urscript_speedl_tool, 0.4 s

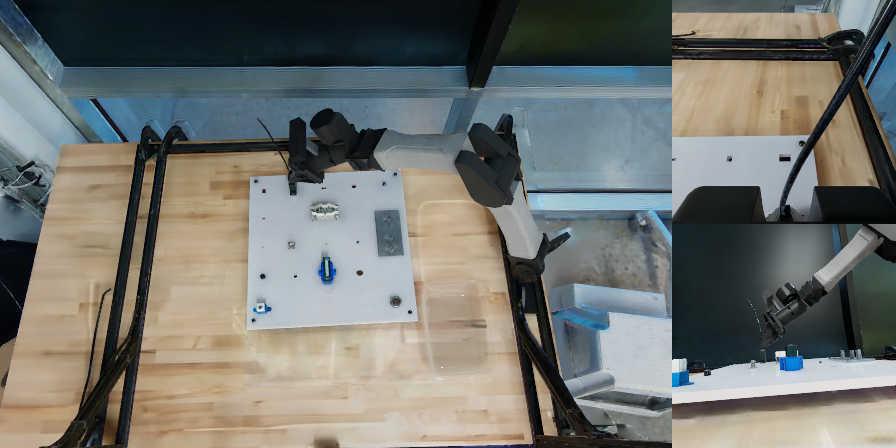R -114 999 534, -85 52 -3, -3 0 100, 6. Camera 1083, -1 92 39, 100 1 0

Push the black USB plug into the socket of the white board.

speedl(in_tool([0.004, -0.002, -0.001, -0.01, 0.00, 0.00]), a=5)
rq_move(152)
